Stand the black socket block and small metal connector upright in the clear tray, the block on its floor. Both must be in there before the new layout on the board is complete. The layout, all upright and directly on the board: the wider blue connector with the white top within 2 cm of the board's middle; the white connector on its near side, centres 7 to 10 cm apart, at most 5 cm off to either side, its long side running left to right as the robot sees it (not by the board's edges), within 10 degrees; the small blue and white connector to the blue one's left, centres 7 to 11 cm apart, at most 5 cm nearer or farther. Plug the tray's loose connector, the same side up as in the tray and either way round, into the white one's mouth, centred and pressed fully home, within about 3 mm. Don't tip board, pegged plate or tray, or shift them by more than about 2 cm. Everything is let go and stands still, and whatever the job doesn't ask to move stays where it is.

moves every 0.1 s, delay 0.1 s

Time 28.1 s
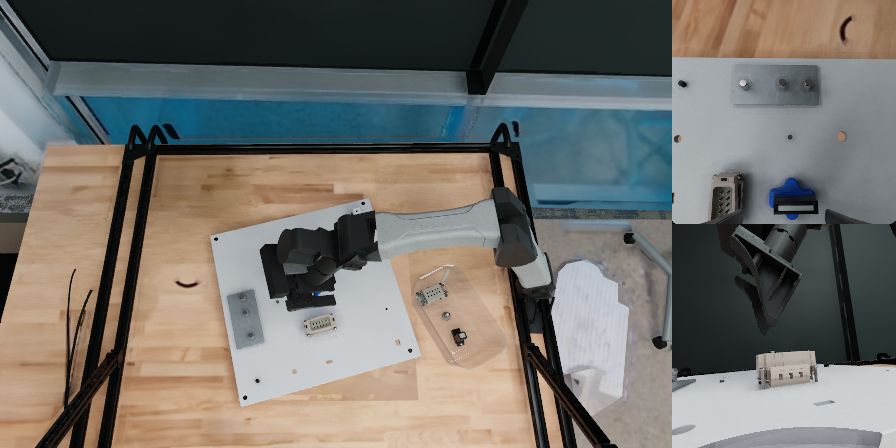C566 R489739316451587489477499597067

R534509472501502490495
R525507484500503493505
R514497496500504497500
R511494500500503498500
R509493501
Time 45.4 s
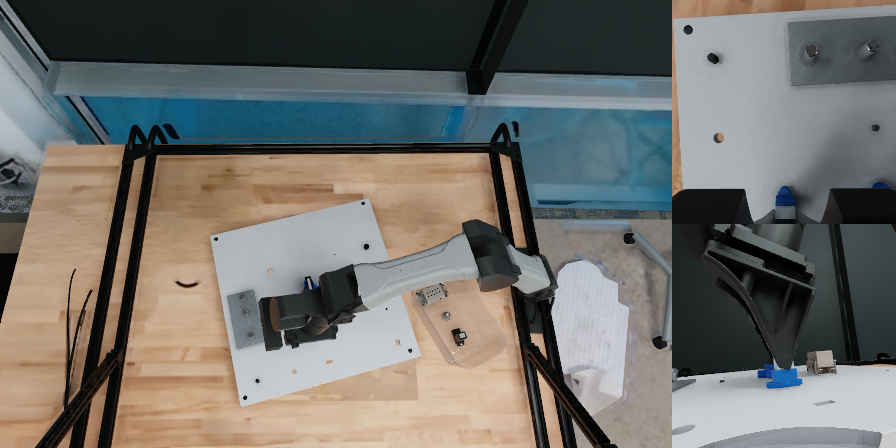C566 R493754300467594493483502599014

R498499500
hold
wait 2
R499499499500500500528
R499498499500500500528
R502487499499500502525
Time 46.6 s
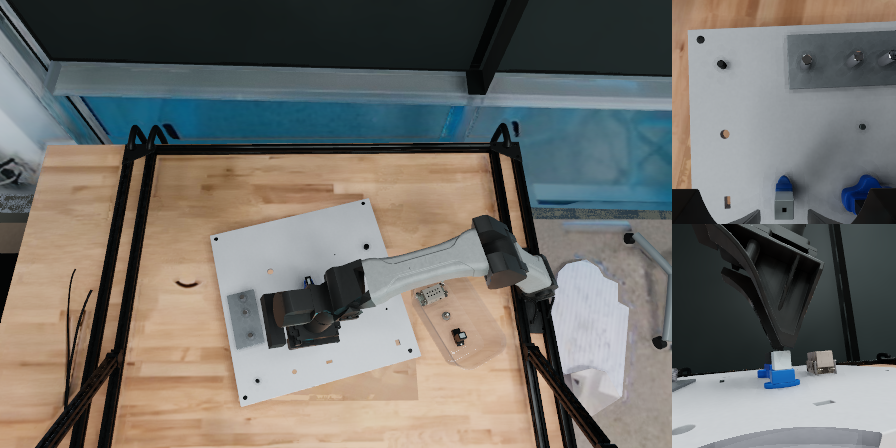C566 R495746301463592492481501598040

R572477525500492504500
R572495525501491502500
R572506524502489501500
R572508523503488501500
R577507523502488500500
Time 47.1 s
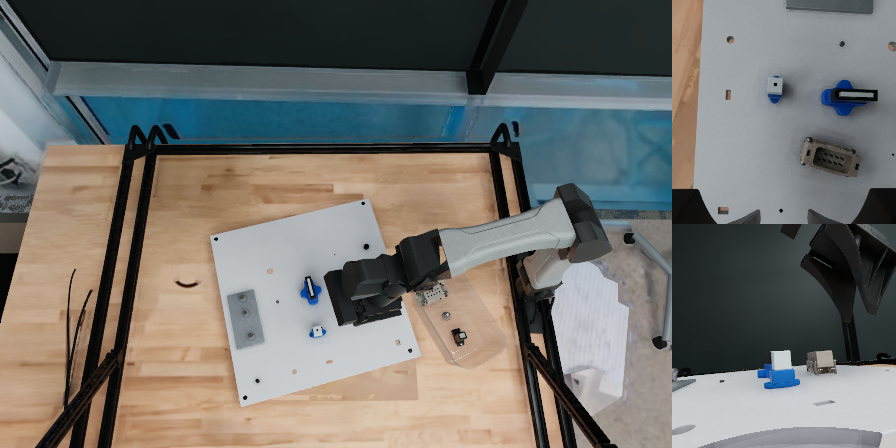C566 R524740312463593494473496596040

R582507523502489497500
R573507520501491497500
R565508516500492497500
R547508511500494497500
R533506507500497498500
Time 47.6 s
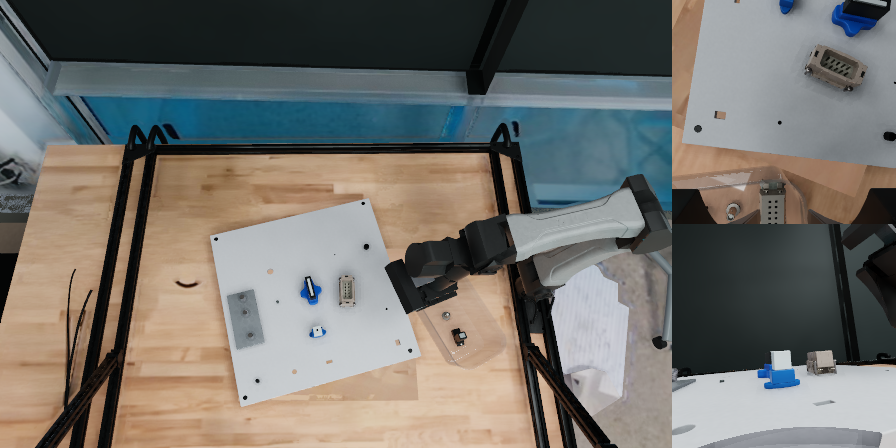C566 R549742321463593495464490593040

R521505502499498497500
R517506500498499497500
R517506499498499497500
R517506499498499497500
R516505498498499497500
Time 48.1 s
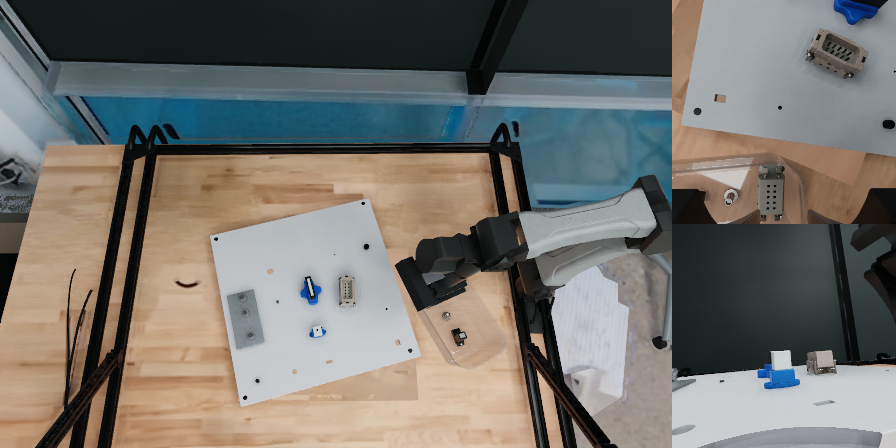C566 R552742323462593495462489592040

R515505498498499497500
R513504498498499497500
R510503498498499497500
R507502499
R504501499
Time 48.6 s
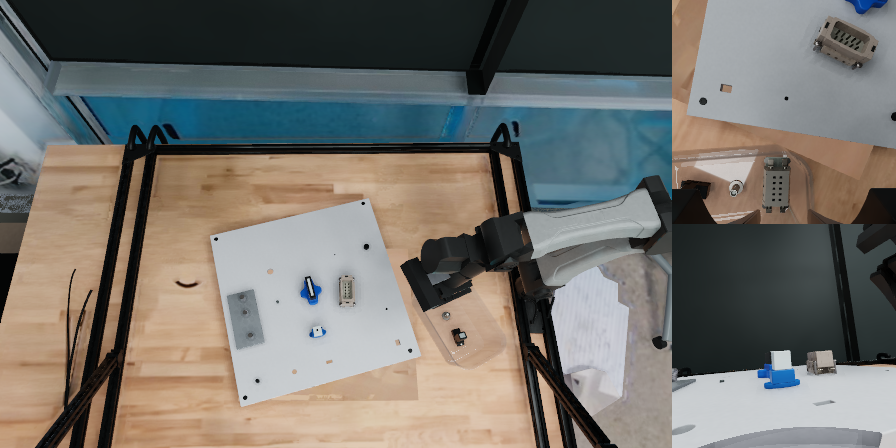C566 R556743322464593494462491592040

hold
hold
hold
hold
R496513500501502501500
R493526501502505502500
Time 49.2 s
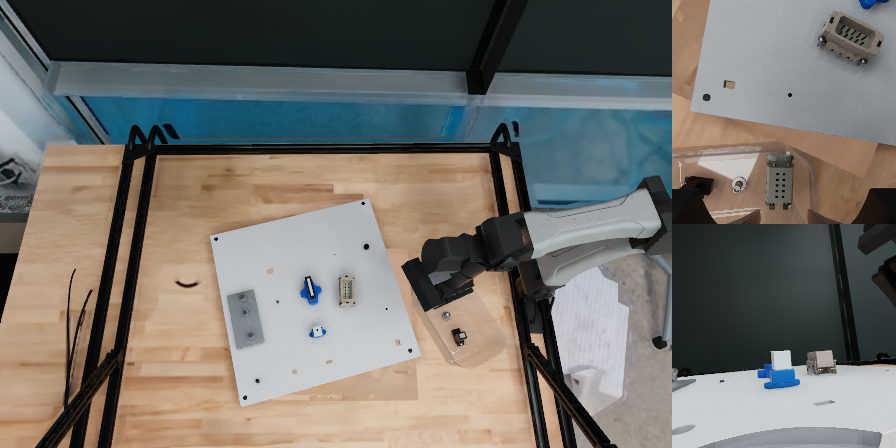C566 R557744322466594493461493592040

R492535500502506502500
R485534500501506505500
R480527499501506507500
R478521499501505508500
R479514499501503507500
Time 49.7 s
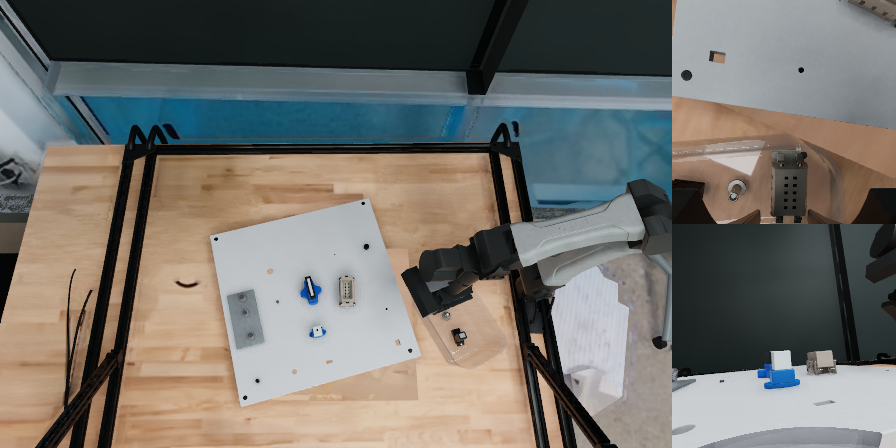C566 R560757323470595494463495593040

R482510499500502506500
R484506499500502505500
R486504499501502505500
R487502499501502504500
R488502500501502504500
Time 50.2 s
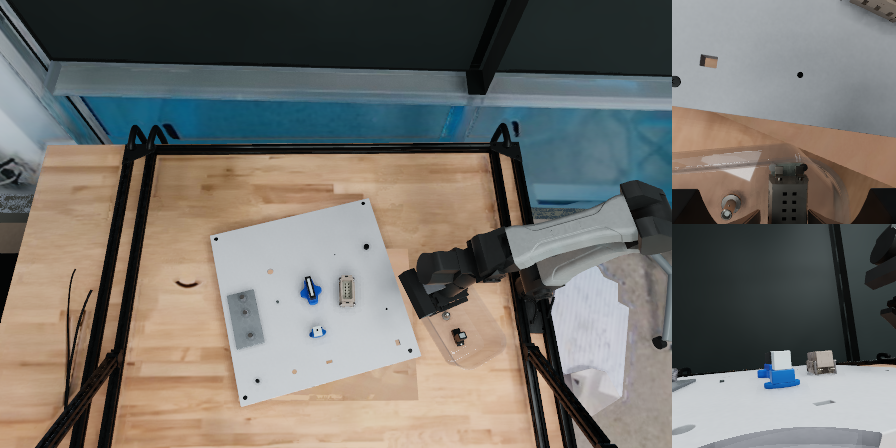C566 R559760322468595494464494593040

R488502500501502504500
R489502499501502503500
R490501500501502503500
R493501500
R495499501
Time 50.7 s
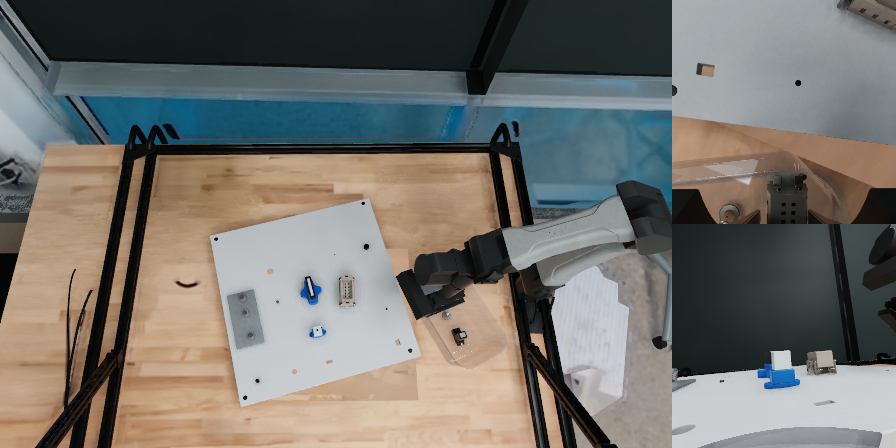C566 R557760322466594494464493593040

R497499501
hold
hold
hold
hold
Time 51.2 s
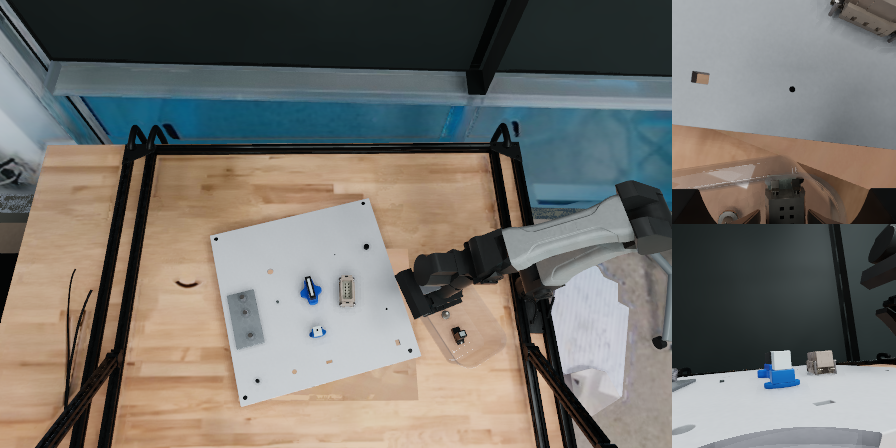C566 R555760322464593495466492594040

R501500500500500500460
R501500500500500500460
R501500500500500499470
R501500499499500499471
R501500499499500500471
R500484499
R500469499499500501490
R501446499499498501490
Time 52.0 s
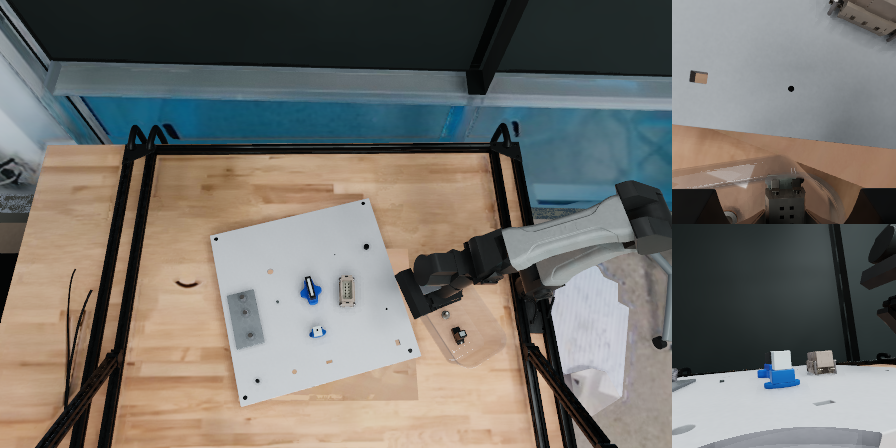C566 R556760322465594495466492594031

R502428499499497502490
R489429499501483500490
R480441499504470497490
R465466499508457497490
R456485499510449498490
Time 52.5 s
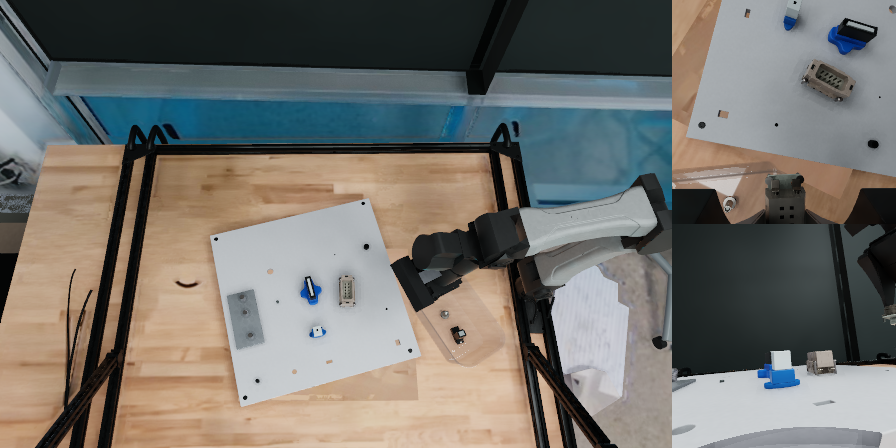C566 R545735322459591492454486588031

R450495499510445502490
R444494499510443507490
R445495498507442507490
R448496497506441506490
R450498497504449505490
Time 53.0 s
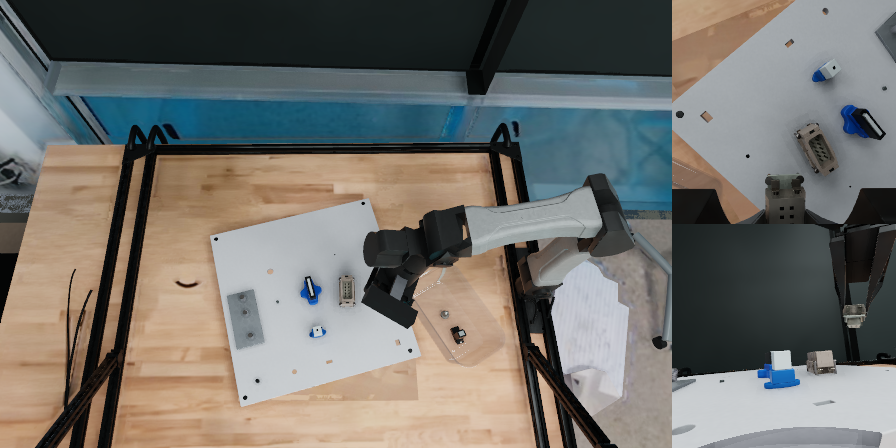C566 R526736322467593481412477542031

R455500496502457504490
R469504496501471502490
R480507496501483501490
R493503497500490500490
R496498497499494500490
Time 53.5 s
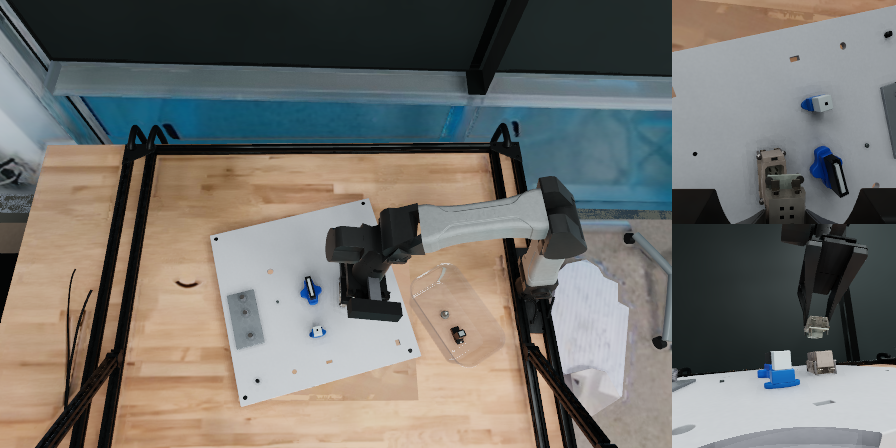C566 R512740323474593474404474506031

R497494498498495501490
R497493497498496501490
R497494497498496501490
R497494497498496501490
R499495498498497500490
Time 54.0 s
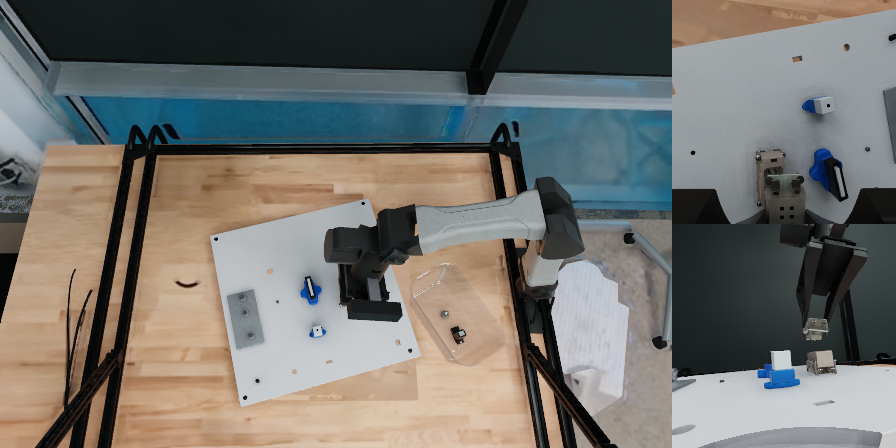C566 R511740322474593474404474503031

R501498499
R503501500
R503502501
R502501501
hold
